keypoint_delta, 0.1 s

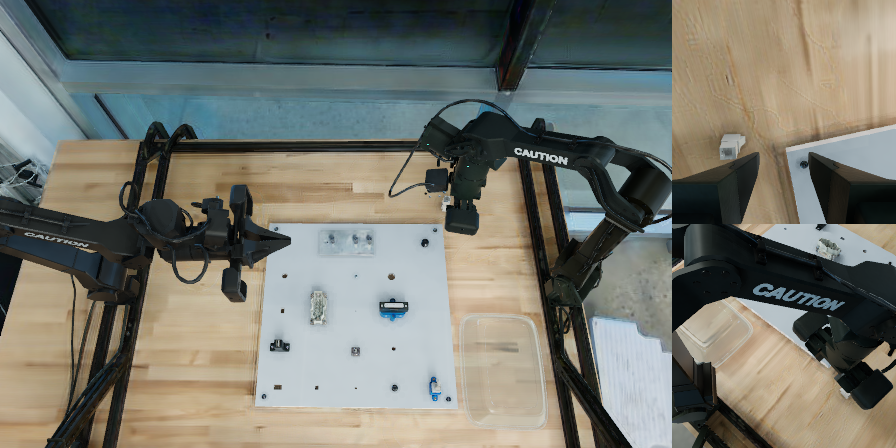R 237 931 465, -2 99 -11, -19 -11 -98, 41. Camera 1013, -2 90 43, 100 2 0

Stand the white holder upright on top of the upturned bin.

R492502513502497510501505519
